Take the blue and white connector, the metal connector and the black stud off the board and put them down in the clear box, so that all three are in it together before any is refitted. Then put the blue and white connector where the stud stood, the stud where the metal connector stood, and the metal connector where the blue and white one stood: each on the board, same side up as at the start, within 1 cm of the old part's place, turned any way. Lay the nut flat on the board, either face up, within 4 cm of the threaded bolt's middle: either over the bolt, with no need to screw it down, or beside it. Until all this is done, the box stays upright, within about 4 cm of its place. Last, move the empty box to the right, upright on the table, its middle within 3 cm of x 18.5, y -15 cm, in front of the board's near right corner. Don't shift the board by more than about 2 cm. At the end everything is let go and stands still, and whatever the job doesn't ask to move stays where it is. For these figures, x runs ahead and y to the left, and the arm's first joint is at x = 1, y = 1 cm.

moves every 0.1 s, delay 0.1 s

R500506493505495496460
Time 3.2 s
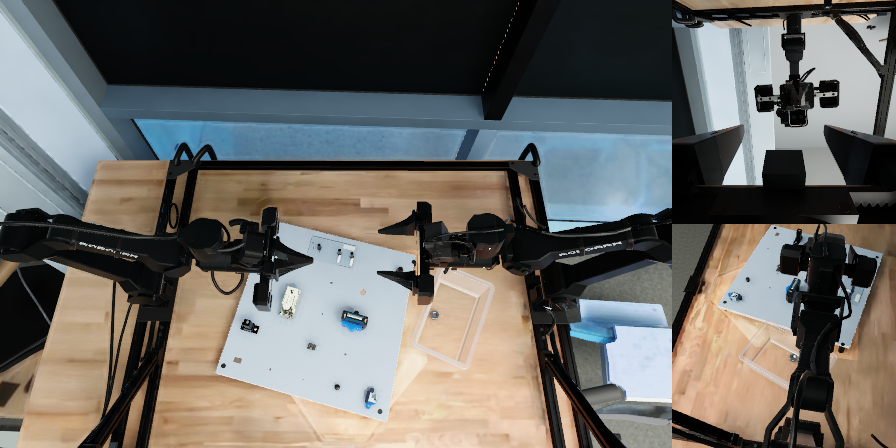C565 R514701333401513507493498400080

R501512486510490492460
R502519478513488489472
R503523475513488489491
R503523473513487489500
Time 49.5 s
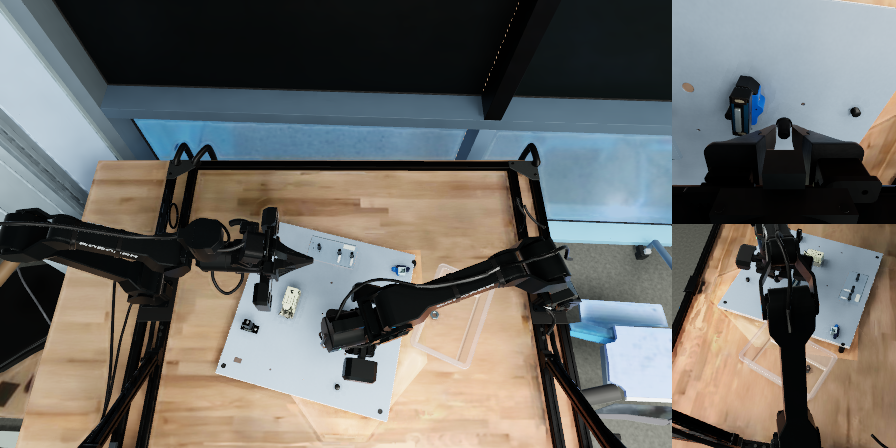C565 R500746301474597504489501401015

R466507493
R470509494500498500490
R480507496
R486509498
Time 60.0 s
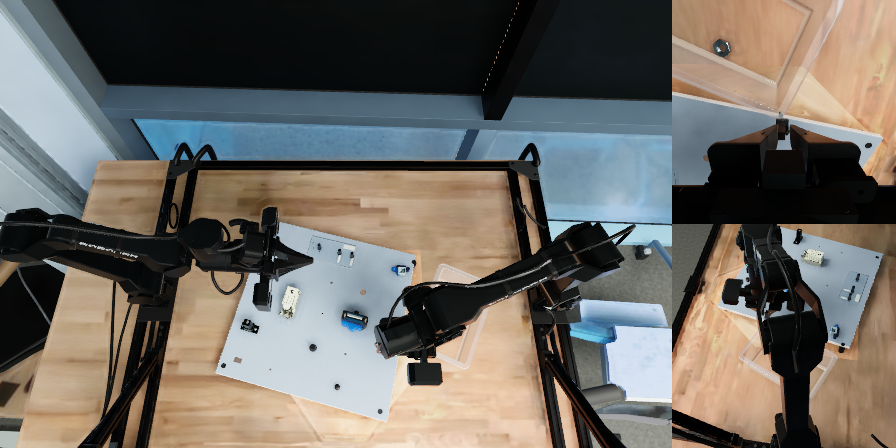C565 R533745296494600500504501400011

R478499470500490500490
R478499471500491500490
R478500471500491500490
R478502470500490500490
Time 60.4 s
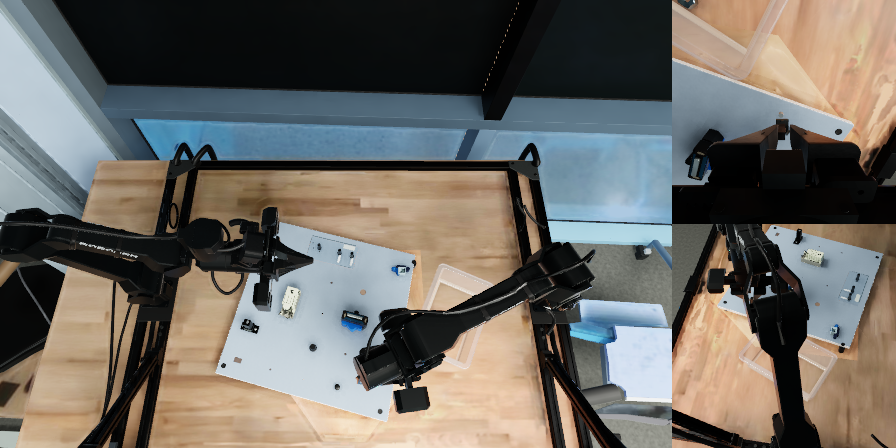C565 R524746285494600500516501401011

R478505471500490501490
R480507475500491501490
R487506484500494500490
R491509489500497500490
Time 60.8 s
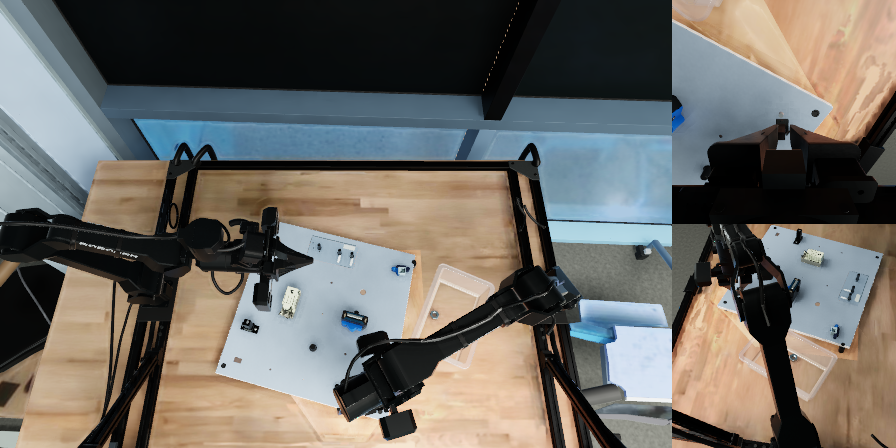C565 R516749275494600499529501404011

R493511492500498500490
R494512492
R495509493500498500490
R495507495
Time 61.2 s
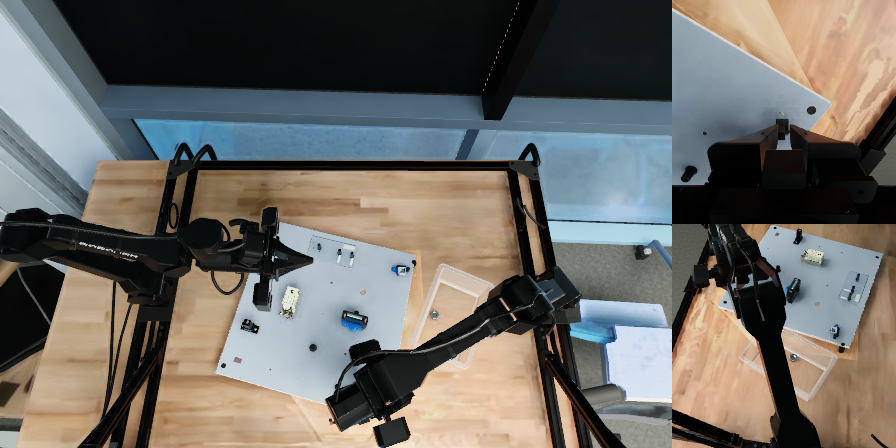C565 R514753273495600499530501405011

R497506497
R498506499
R499507500
R499506500
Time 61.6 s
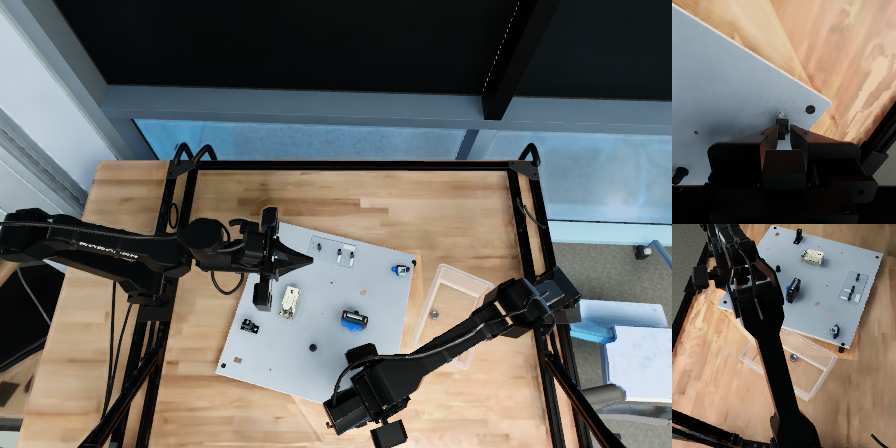C565 R513756272495600499531501405011

R500505499
R500505499
R500503500
hold
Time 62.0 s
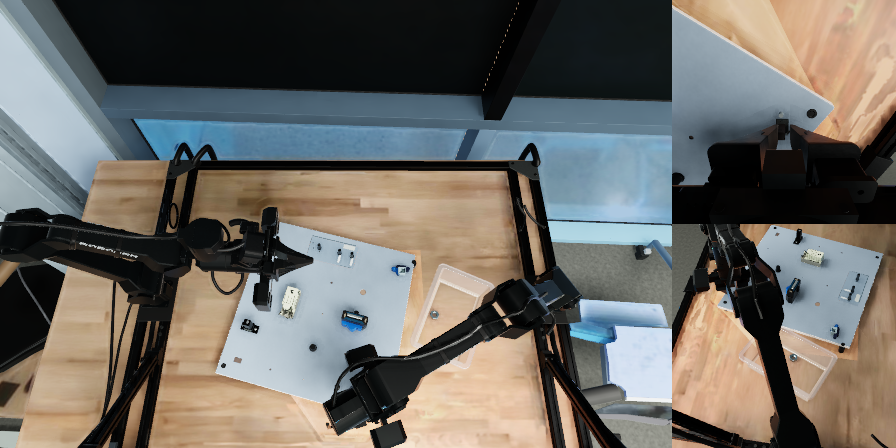C565 R513758272495600499531501405011

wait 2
R500501500500500500514
R500500500500500500510
R500500500500500500507
hold
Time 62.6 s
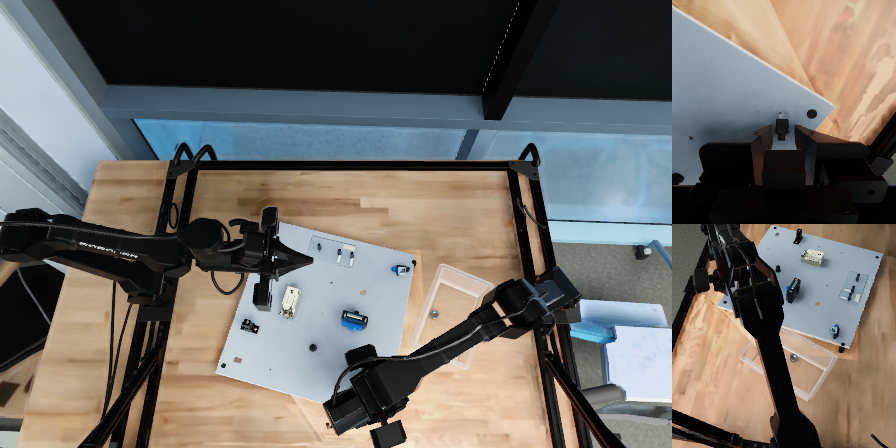C565 R513758272495600499531501405020

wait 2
R501492501
R502483501
R507479508500504501500
R514480516500509502500
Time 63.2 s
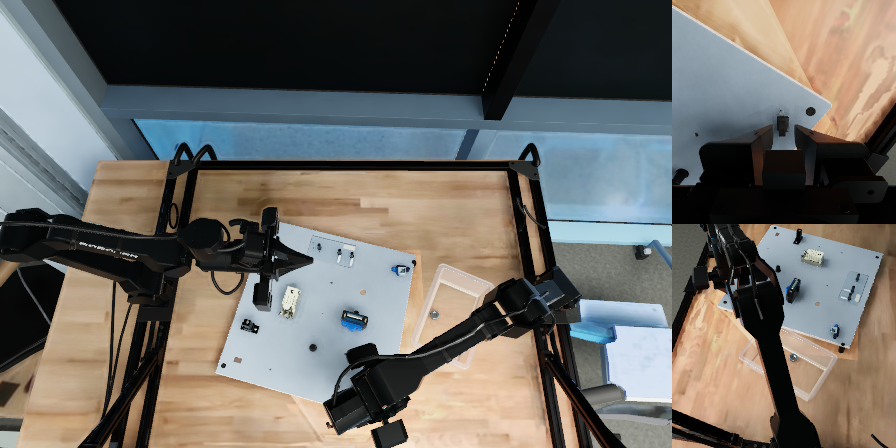C565 R514753273495600499531501405020

R519485522499511502512
R520489526500511502512
R520493527500511502508
R521494526500511502500
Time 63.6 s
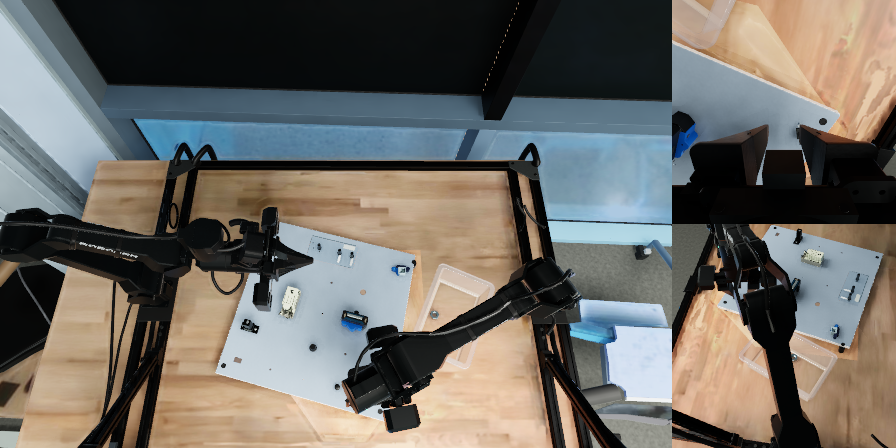C565 R522748283492600500515502401031

R521494527500511503500
R521494527500511503500
R521494527500511502500
R521494527499511502500
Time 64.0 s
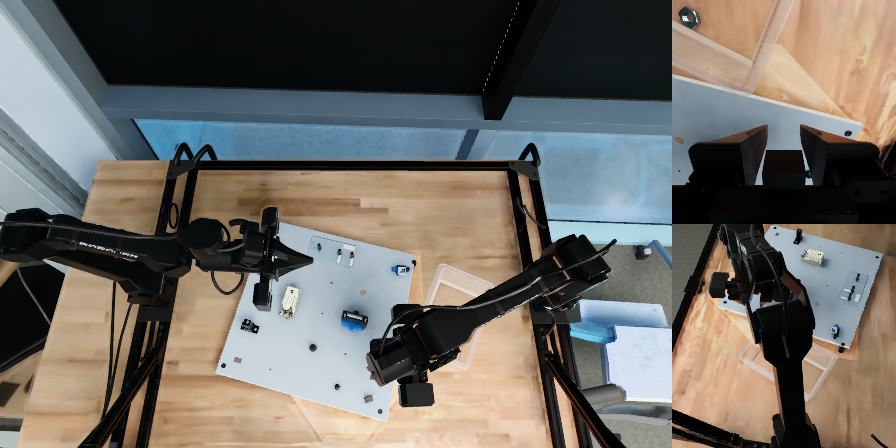C565 R531745293489599502500502400032

R521496527500511502500
R521496527500511503500
R521498528500511503500
R521501527500511502500
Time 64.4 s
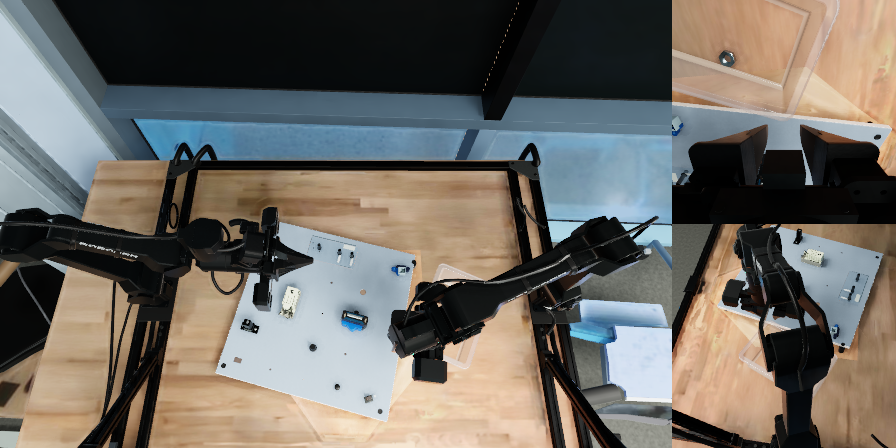C565 R541743303486599504485502401032

R520505526500511502500
R519509524500511502500
R511507515500507502500
R507510511500506501500
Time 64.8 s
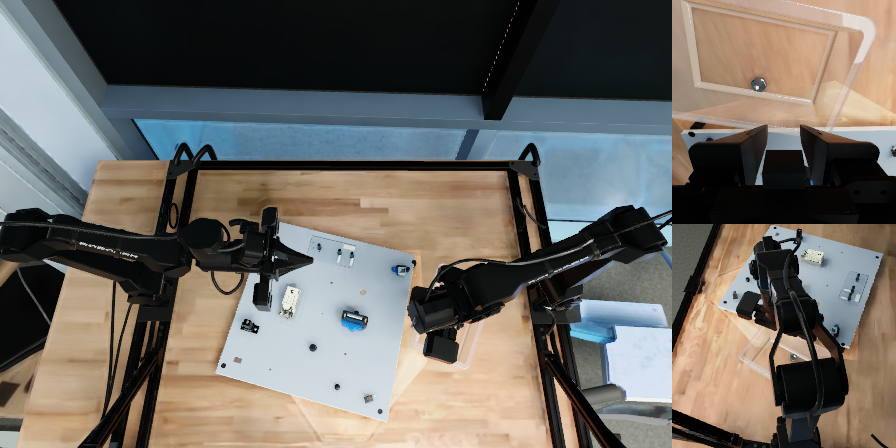C565 R548746312484599506471502404032

R506513508500505501500
R506514508500506501500
R505511507500505501500
R502506504500503501500
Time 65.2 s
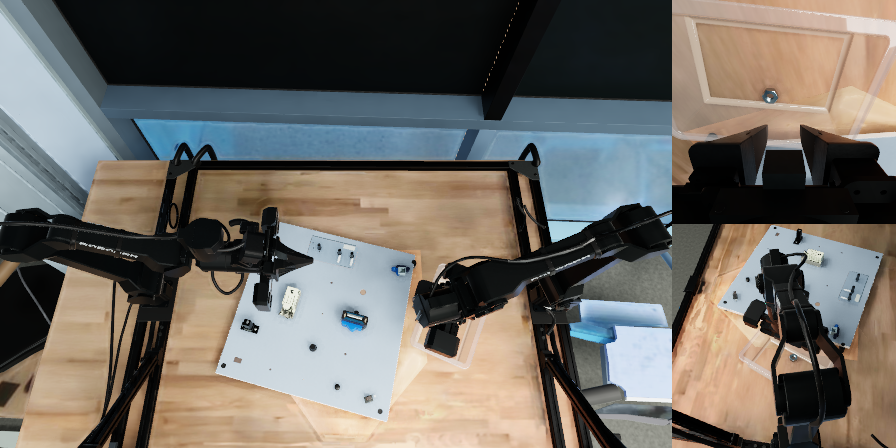C565 R551751315484598508465501406032

R501505501500502501500
R500506501500503501500
R500507501500504501500
R500506501500504501500
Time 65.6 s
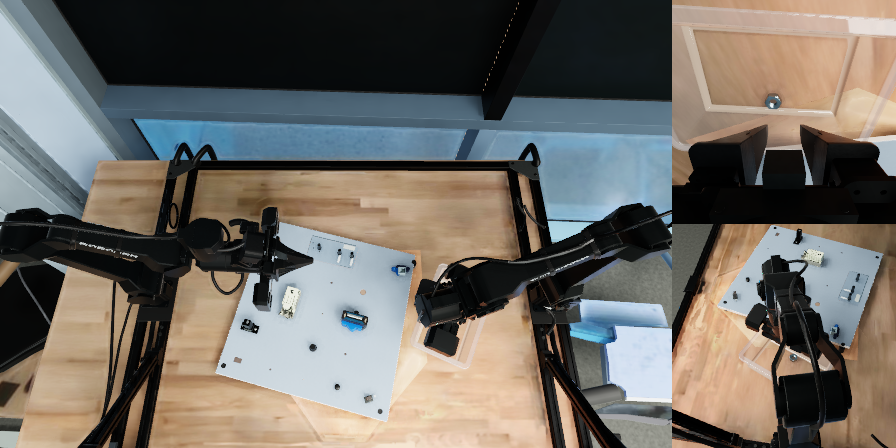C565 R551753315483598508461501408032

R500506501500503501500
R500506500500503501500
R500506501
R500503500
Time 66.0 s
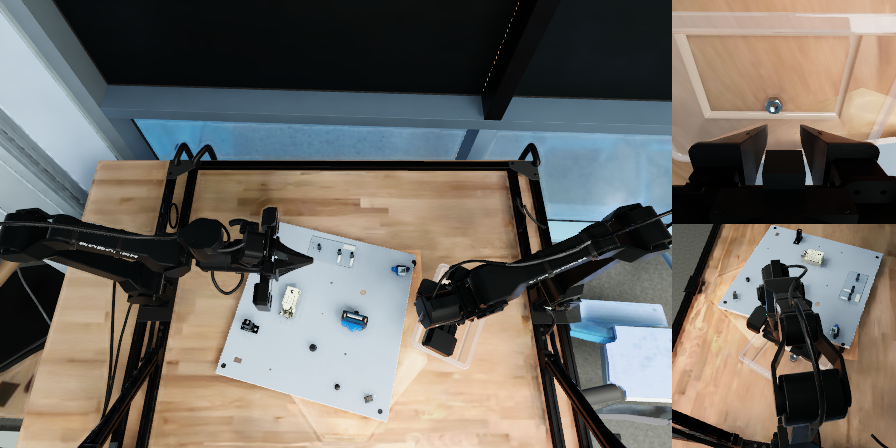C565 R551756316482598509457501410032

hold
hold
hold
R501505504
R504511508
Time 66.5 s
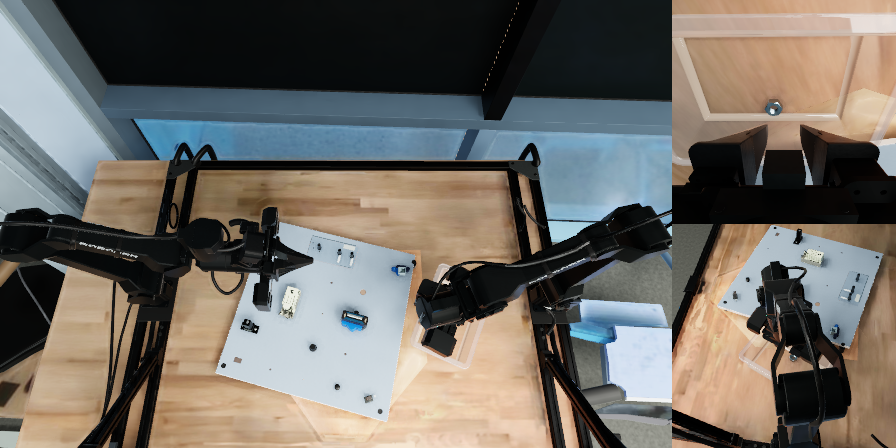C565 R551756316482598509457501410032

R504516508
R502517505
R500516502
R500514500
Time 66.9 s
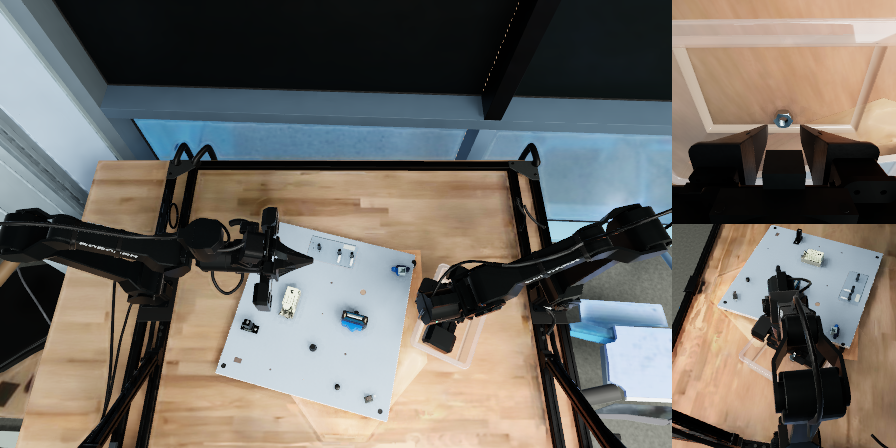C565 R553763318482598509457501410032

R499509500
R500506500
R500503500500501500477
R500501500500501500477
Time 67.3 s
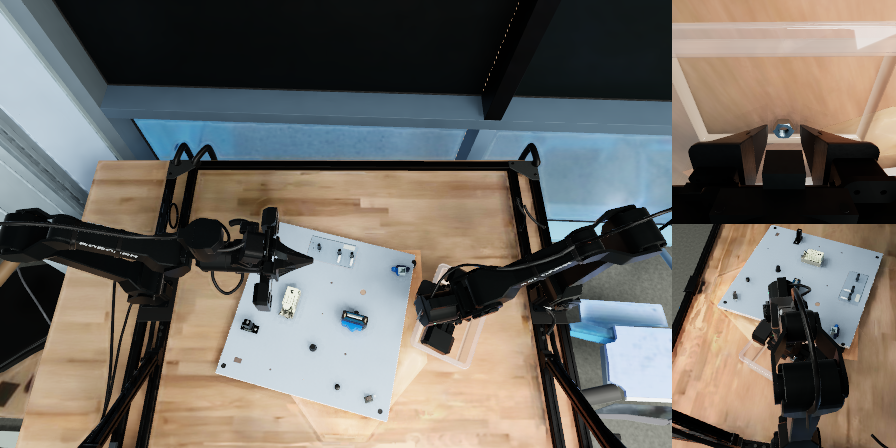C565 R553766318482598509457501410024

R499500500500500500485
R499499500500500500488
R500500500500500500488
R500500500500500500488
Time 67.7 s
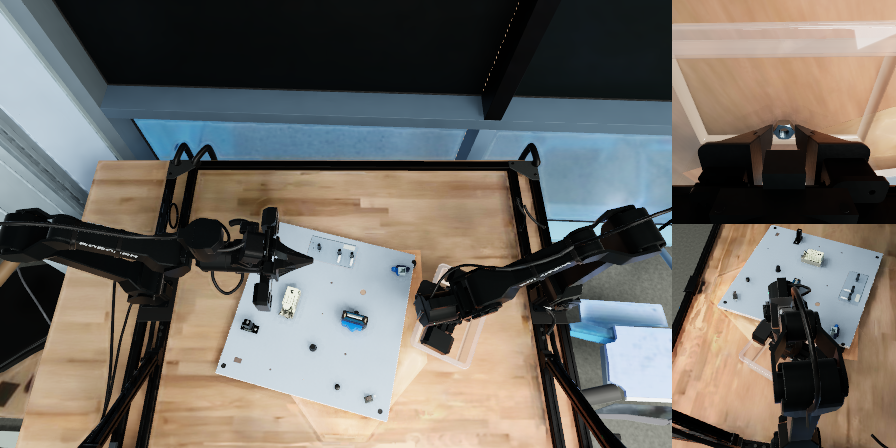C565 R553766318482598509457501410021

R500495500
R500489500
R500478500
R500471500
R499467500
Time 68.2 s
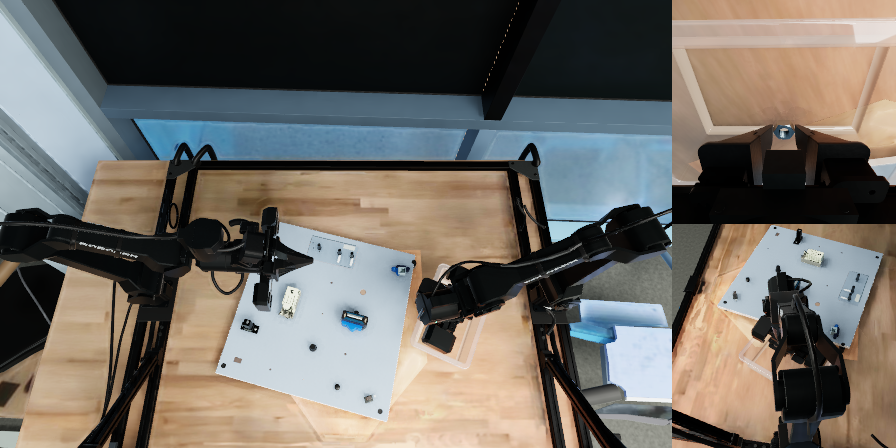C565 R553758318483598510457501410021

R500467500
R500479500
R500492500
hold
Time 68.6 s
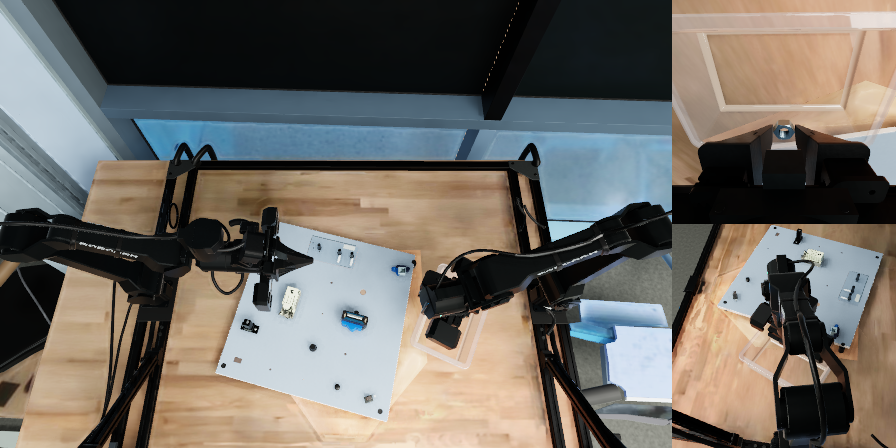C565 R553750318482598510457501410021

hold
R496493497500496500490
R492487494500491500490
R483487487500489501490
R476492482500489500490
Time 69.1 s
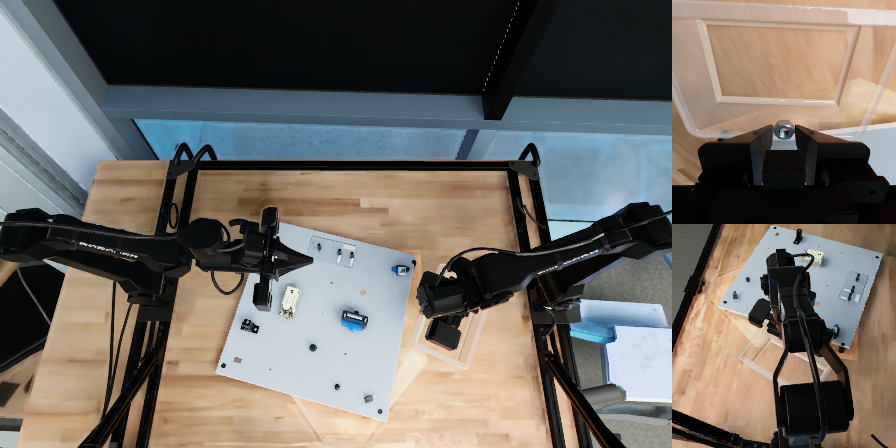C565 R549747316481598508466501406021

R473497479500489500490
R472500479500490500490
R472502479500489500490
R472501478500489501490
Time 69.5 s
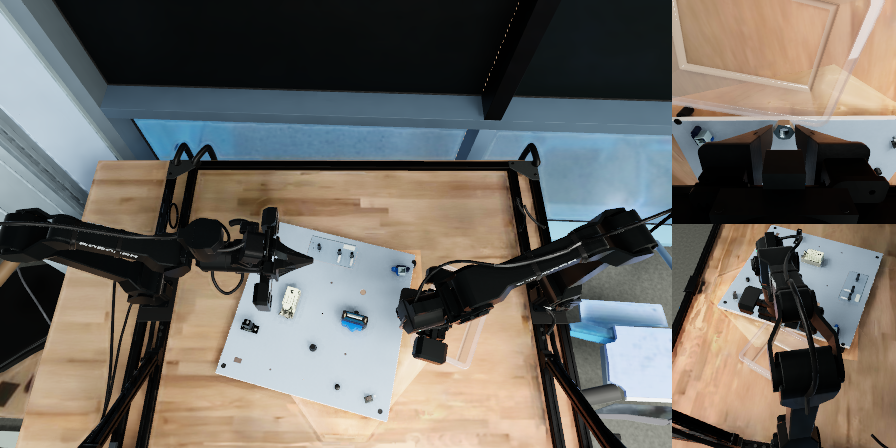C565 R538747308481598505479501402021

R472502478500489501490
R472502479500490500490
R472502479500489500490
R472502478500489500490
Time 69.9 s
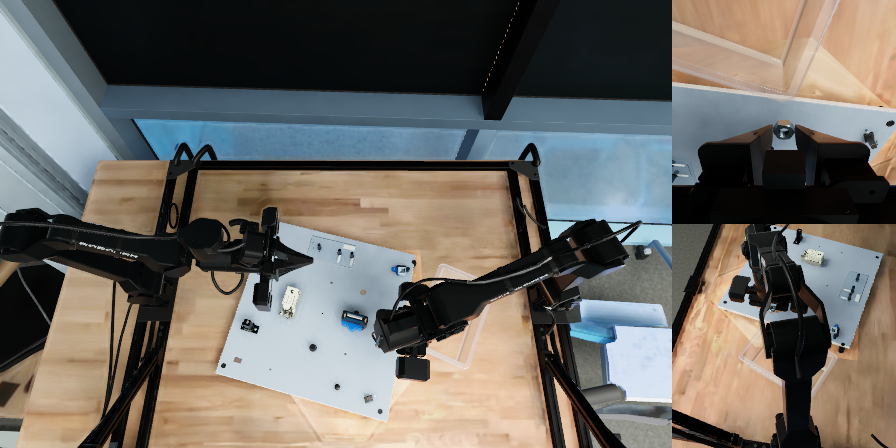C565 R527748300480598502494500400022

R472502478501489500490
R472501479500490500490
R473502479500489500490
R473502479500489500490
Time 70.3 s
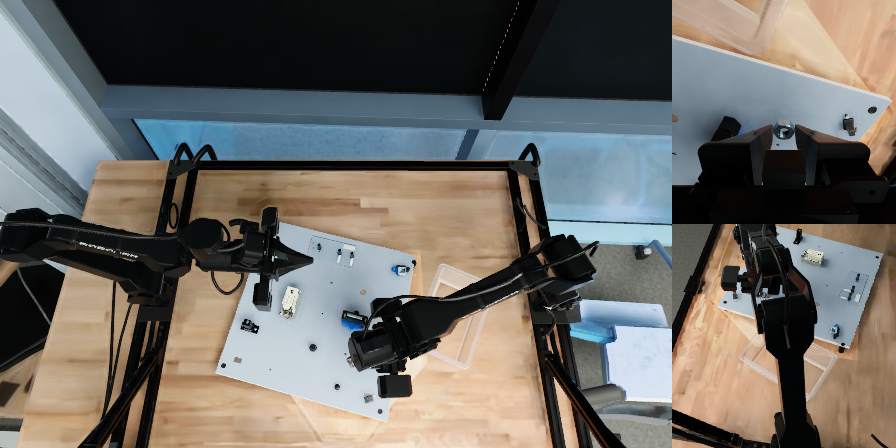C565 R515749292480598499509501400022

R473503479500489500490
R476504481500491500490
R483503487500494500490
R487506491500496501490
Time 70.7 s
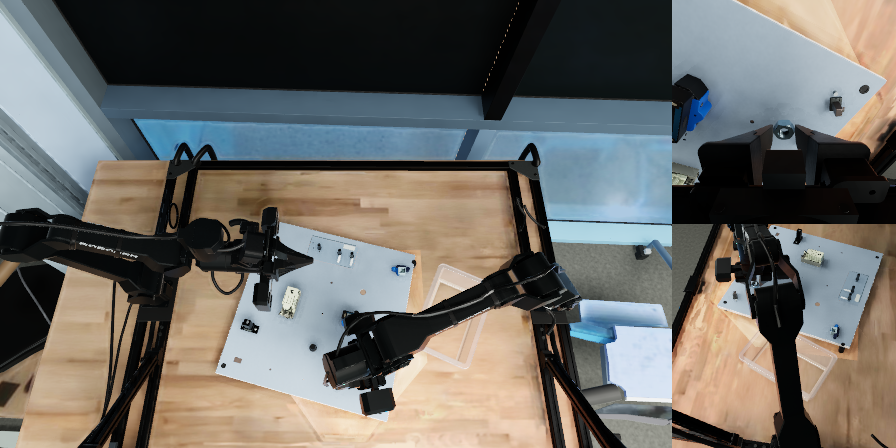C565 R506751285481598497522501402022

R490508492
R491509493500498500490
R492507495
R493504496
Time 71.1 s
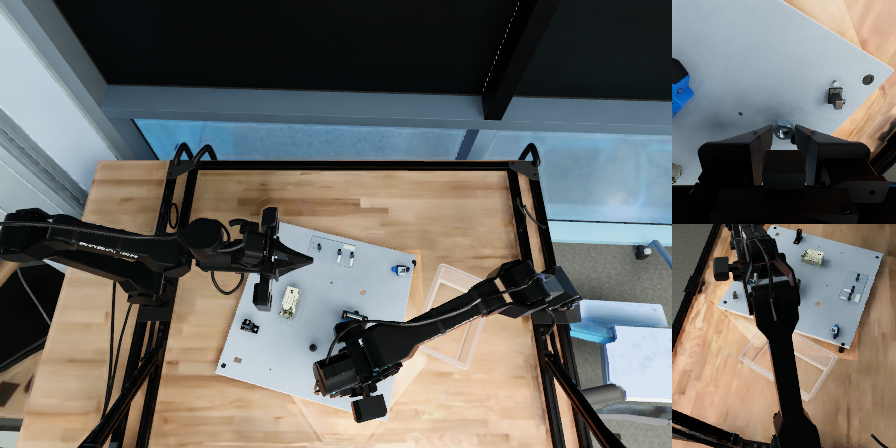C565 R502755283481598496524501403022

R497505498
R498505499
R499507500
R498506500
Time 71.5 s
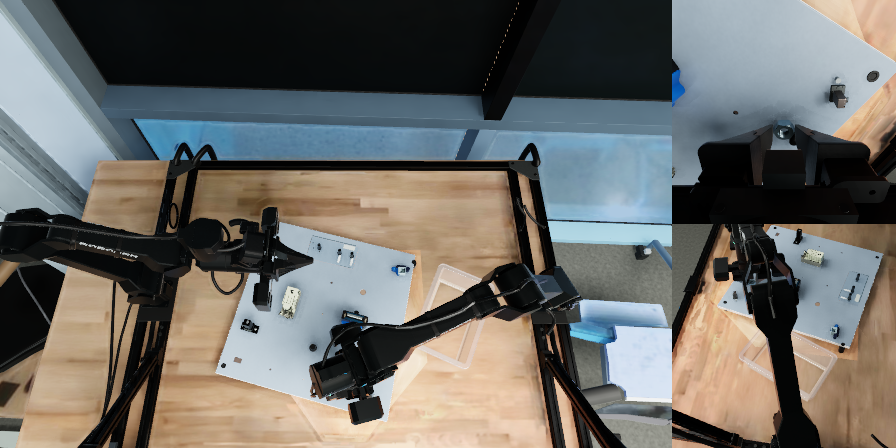C565 R501757283481598496524501403022

R498506500
R499504499
R500502500
hold
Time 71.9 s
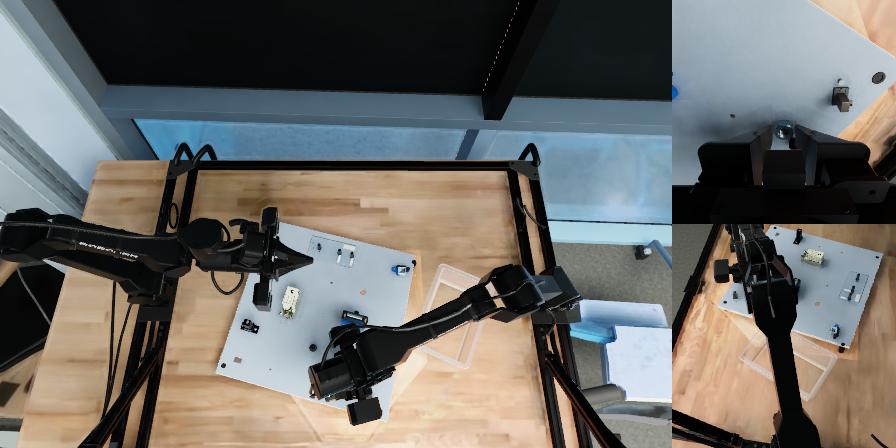C565 R500759282481598496524501403022

hold
hold
R500501500500499500514
R500500500500499500510
R500501500500500500507
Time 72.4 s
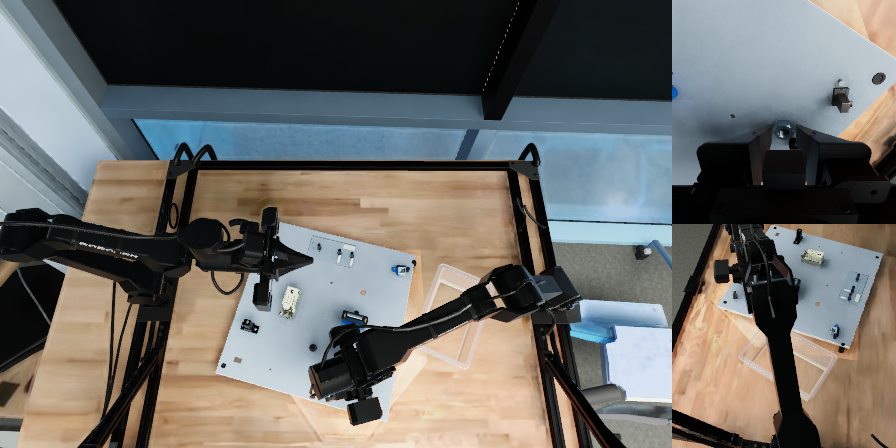C565 R501759282481598496525501403031

hold
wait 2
R502492501
R504484501
R512479503500505498500
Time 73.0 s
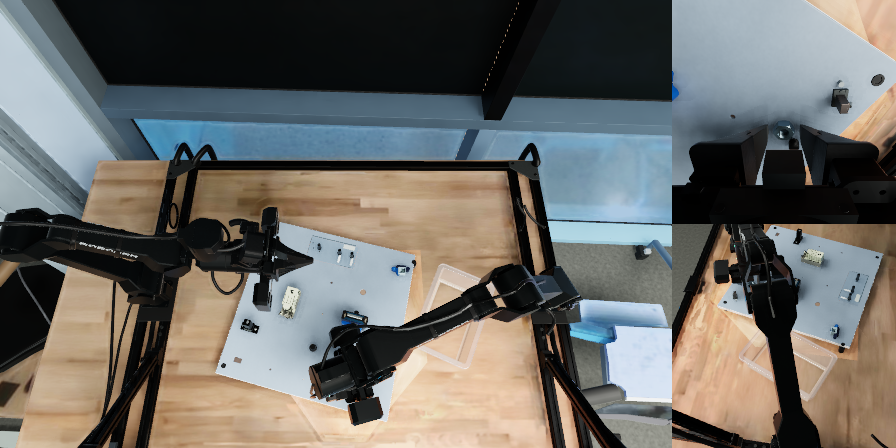C565 R501756283481598496525501403031

R519478506500509497500
R526483507499512496505
R530489509499512497505
R533495509500512496500
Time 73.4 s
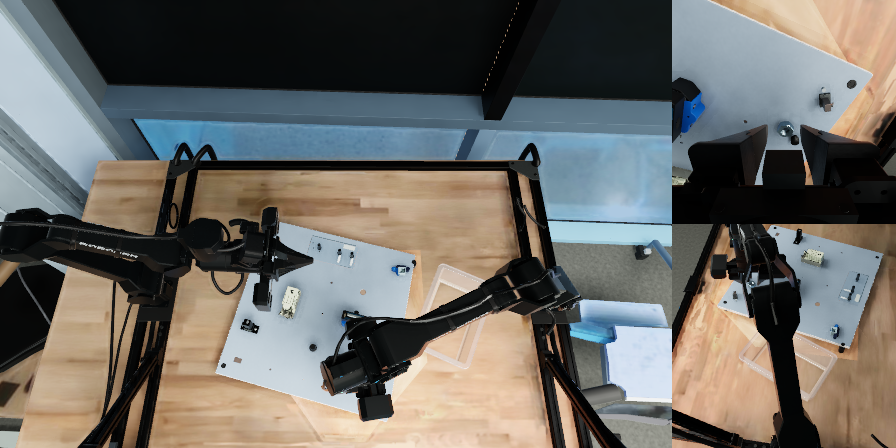C565 R511749285485599498511499401035

R533498509500512496500
R532499508499512496500
R532500509499512496500
R532500508499512496500
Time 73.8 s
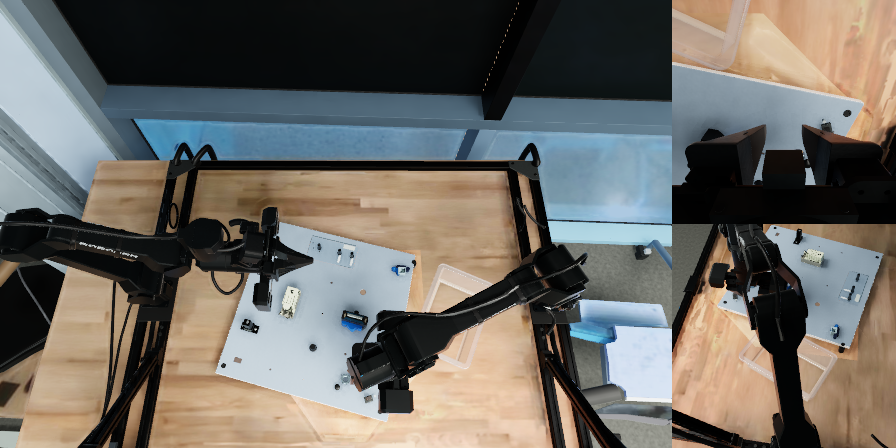C565 R524748288490600500494499400035

R533501508499512496500
R533501508499512496500
R531502508500512497500
R519501505500508498500
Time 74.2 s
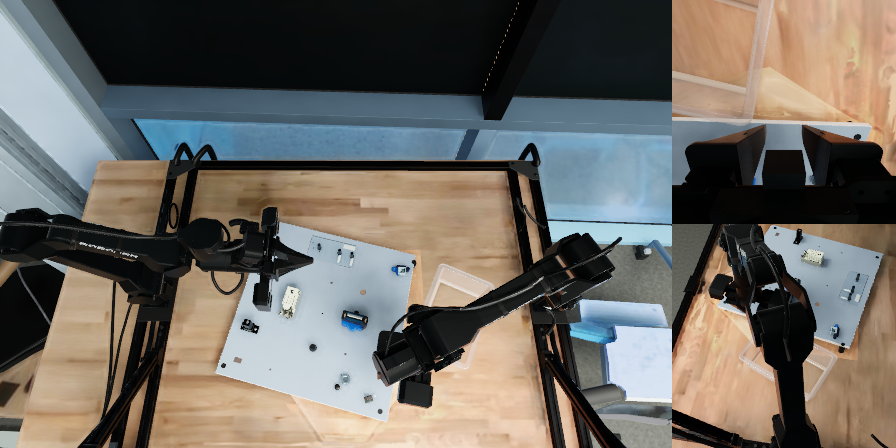C565 R537748291495600500477499403035

R516500504500506498500
R516500505500506498500
R517501505499506498500
R514501504499505498500
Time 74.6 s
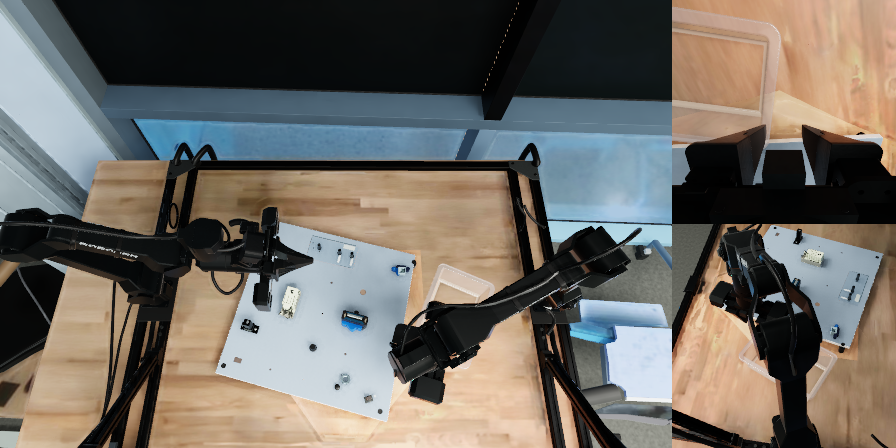C565 R544748292498600501469500405035

R508500502
R506500501500503499500
R506500502500504499500
R507500502500504499500
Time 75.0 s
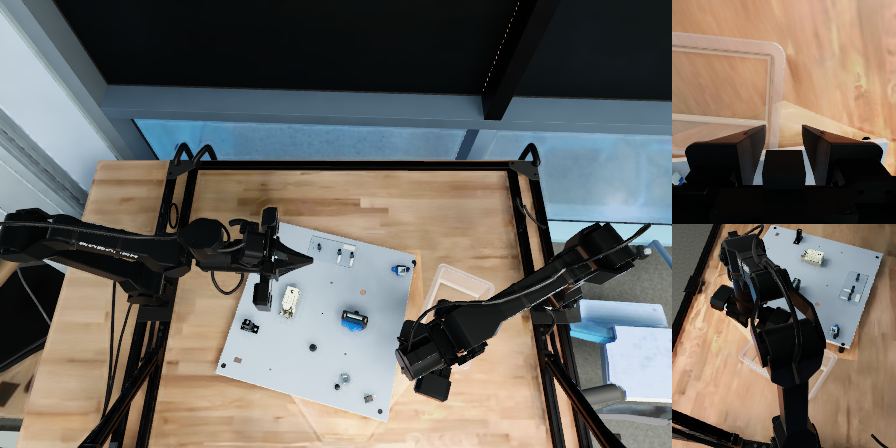C565 R547748293499600500465500406035

R507500502500504499500
R506500502500503499500
R506500502500503499500
R505500501500503499500
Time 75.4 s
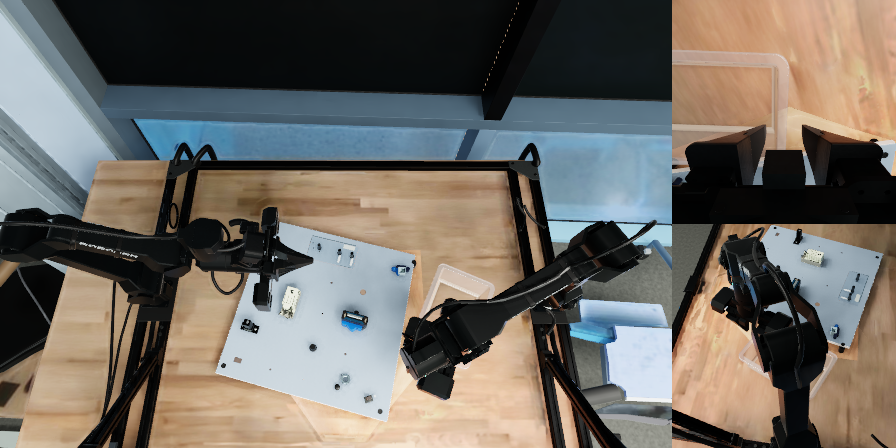C565 R550748293500600501461501408035

R502500500
hold
hold
hold
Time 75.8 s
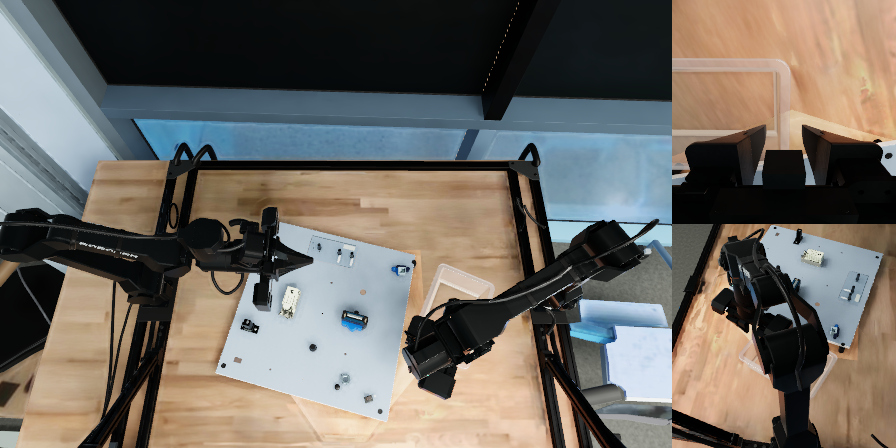C565 R550748293501600501458501409035

R500505500
R500512500
R500516500
R500516501
R500512500
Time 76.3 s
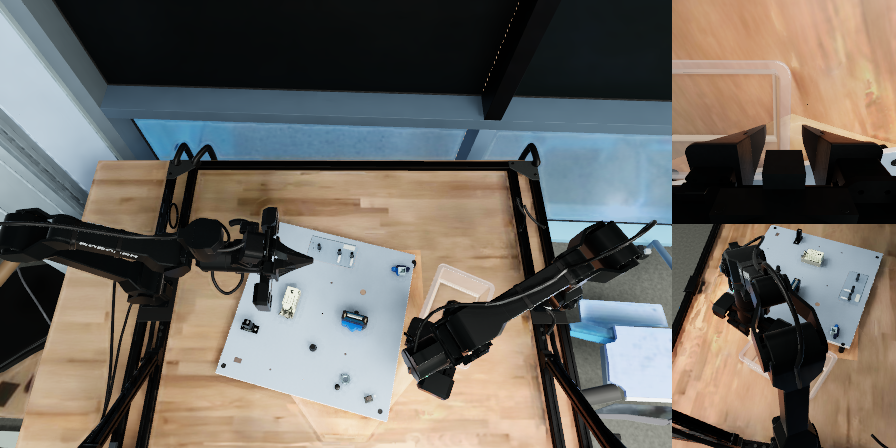C565 R550753293500600501458501409035

R500508500
R500504500500500500464
R500502500500500500464
R500501500500500500477
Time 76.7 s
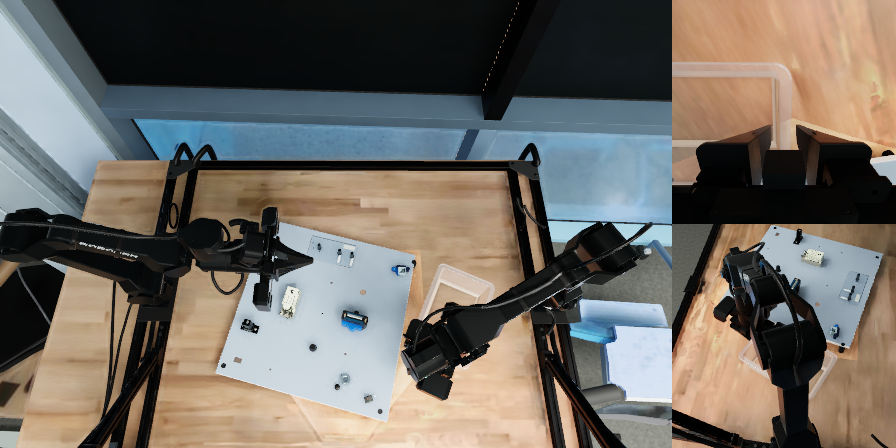C565 R550755294500600501458501409013

R500501500500500500488
R500500500500500500488
R500500500500500500488
R501496501
R500491500
R500484500
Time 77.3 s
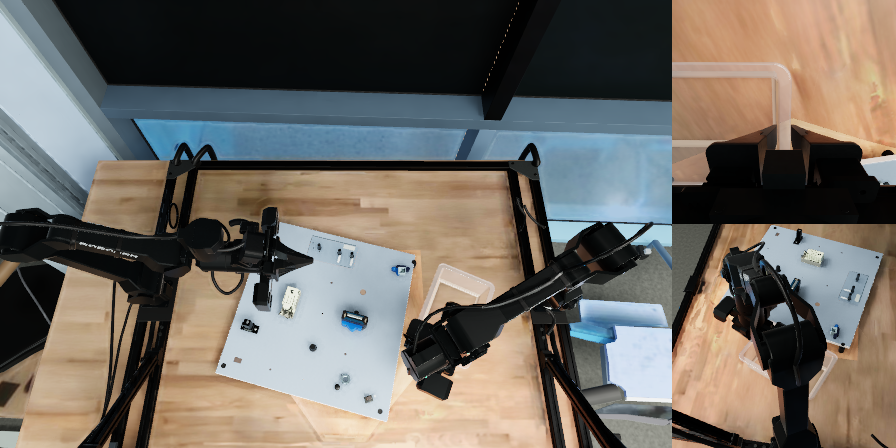C565 R551754294501600501458501409013

R500479500
R500485500
R500494500
hold
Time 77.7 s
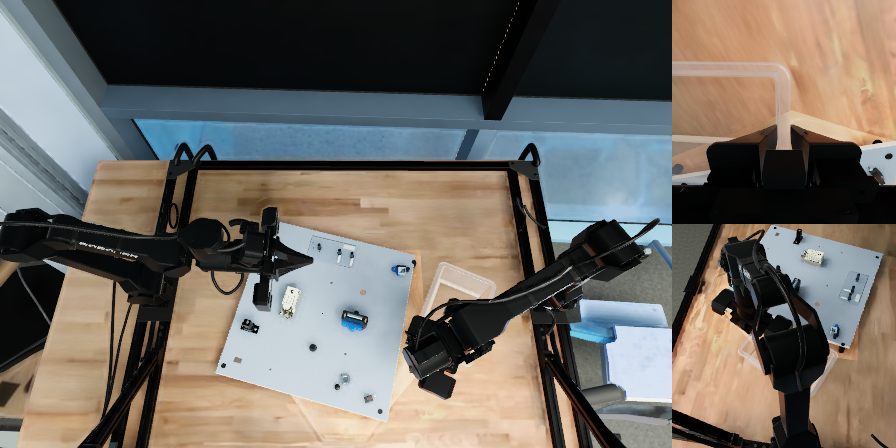C565 R550749293500600500458501409012

hold
R503501507500497500490
R505501514500495500490
R509501524501494500490
R511501528501494500490
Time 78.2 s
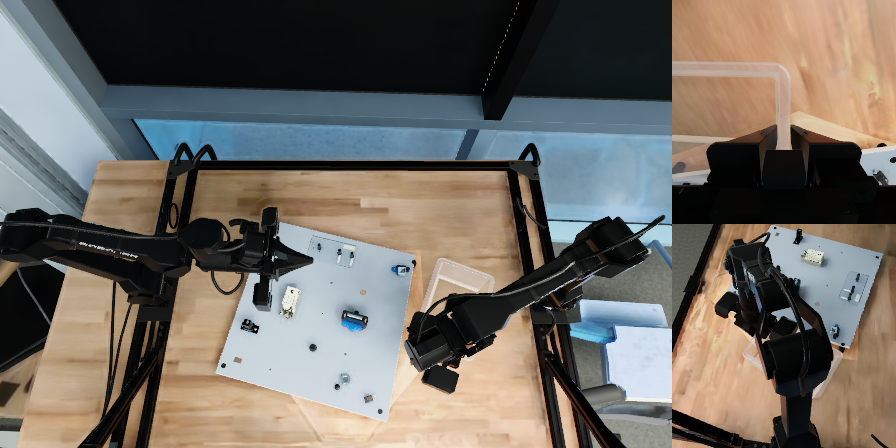C565 R553749298500600500463500407012

R513502531501494500490
R513502531501494500490
R512502532500494500490
R512502531500494500490
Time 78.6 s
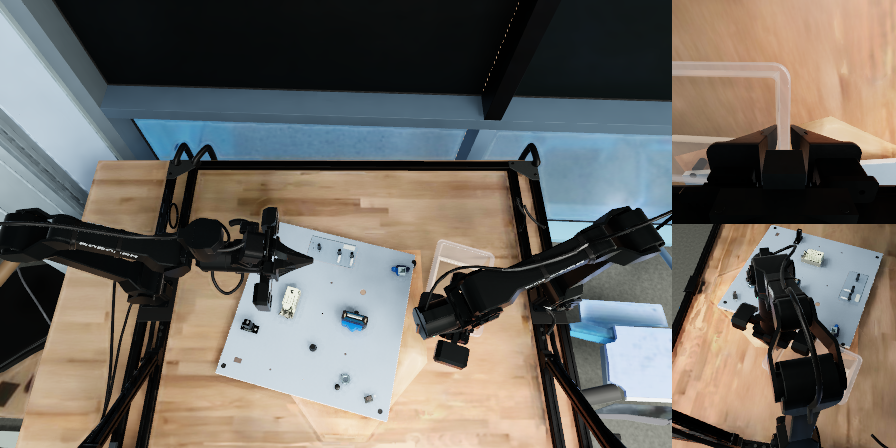C565 R558749310501600500471501404012

R513502531501494500490
R513502531501494499490
R513501531501493499490
R513501531501494500490
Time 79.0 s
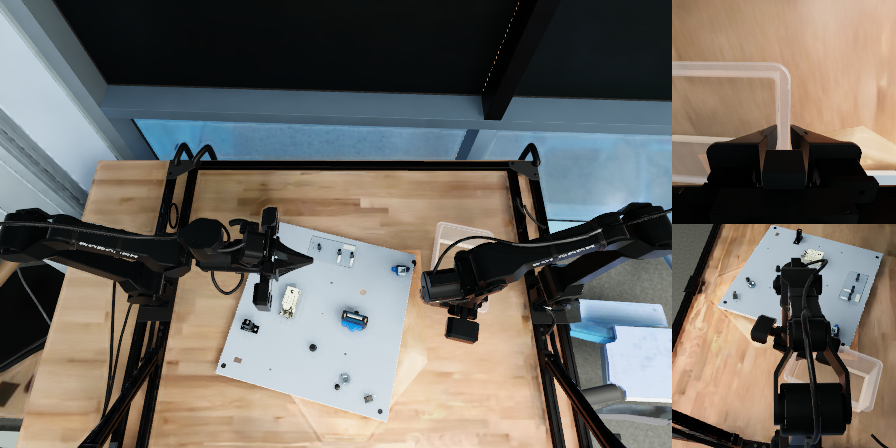C565 R563750322501600500479500402012

R513501531501494500490
R513502531501494500490
R513502530501494499490
R511502527500494499490
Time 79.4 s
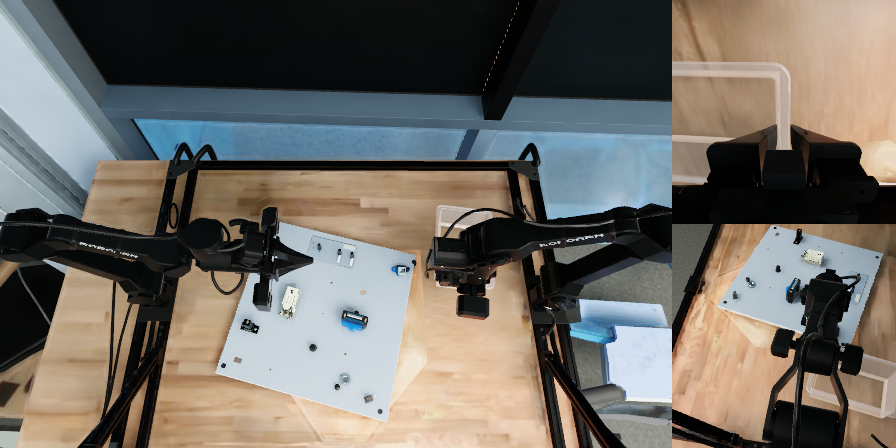C565 R569750334501600500488500401012

R508501520500496500490
R506503515
R505505512500498500490
R505505511
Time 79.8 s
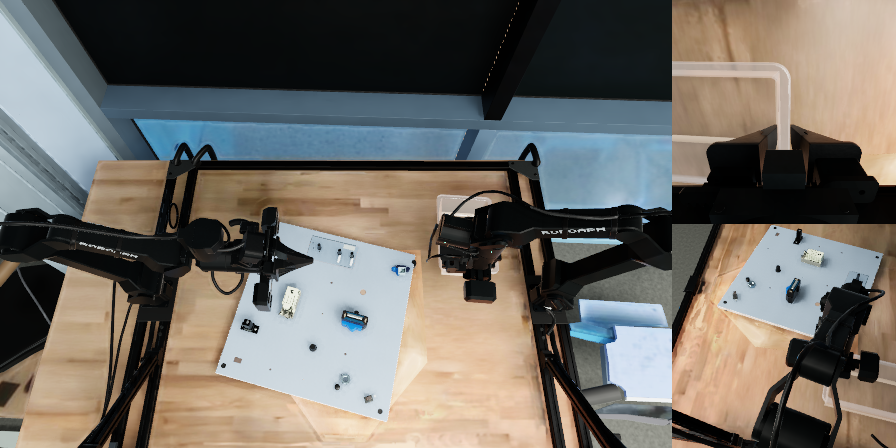C565 R572751341501600500492500400012

R504504509501498499490
R504503507
R502505503
R502507501
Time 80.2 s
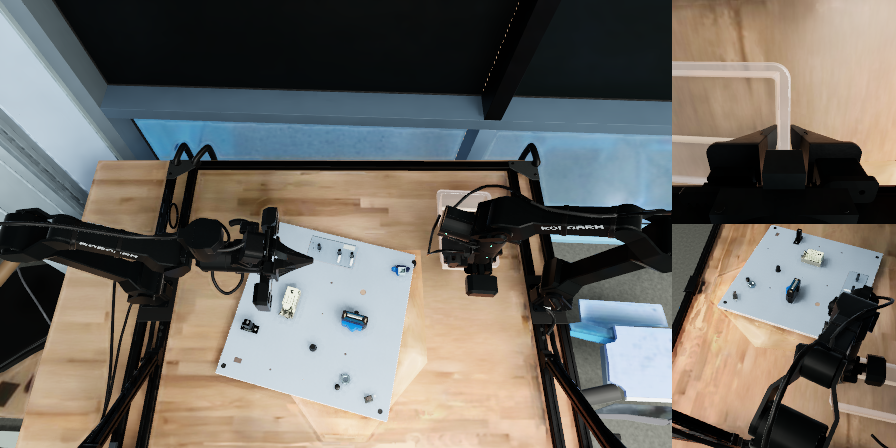C565 R573752344501600501494501400012

R501507501
R501507500
R501506500
R501504500
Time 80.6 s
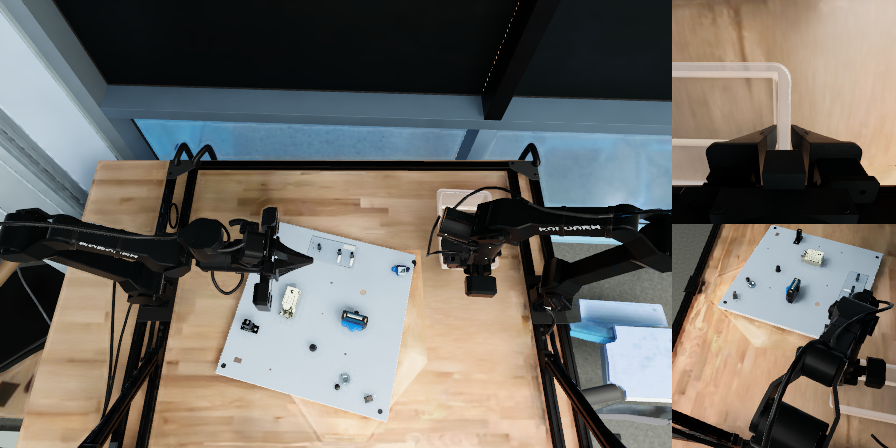C565 R573755344501600502494502400013

R501502500
hold
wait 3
R500501499499500500520
R500501499499500500520
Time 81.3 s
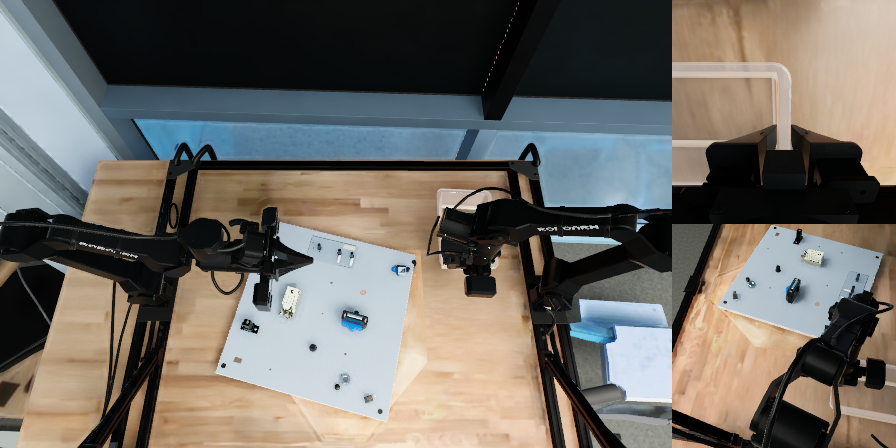C565 R573755344501600501494501400015

R501501499500500500516
hold
hold
hold
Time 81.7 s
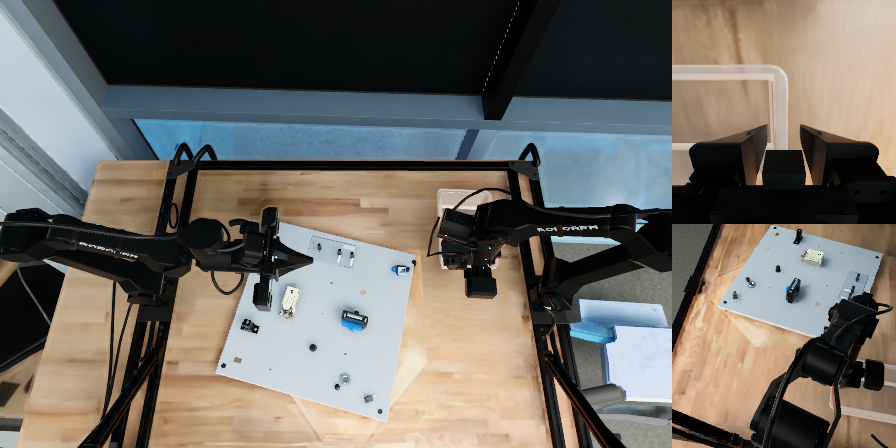C565 R573756343501600500494500400031

R499499501
R500492501
R500485501
R500475500
R500468500
